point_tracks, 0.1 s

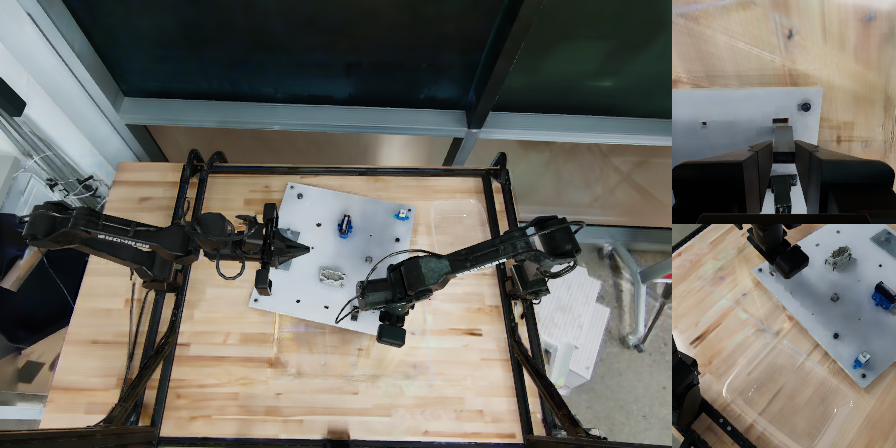R 126 219 974, -14 50 85, -20 83 -52, 16. Camera 1055, 0 -43 -90
0: (401.7, 297.3, 0.871)
1: (389.0, 307.6, 0.983)
2: (387.0, 321.7, 0.964)

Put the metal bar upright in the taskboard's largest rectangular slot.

0: (401.3, 298.4, 0.876)
1: (387.8, 311.5, 0.984)
2: (386.6, 319.3, 0.973)
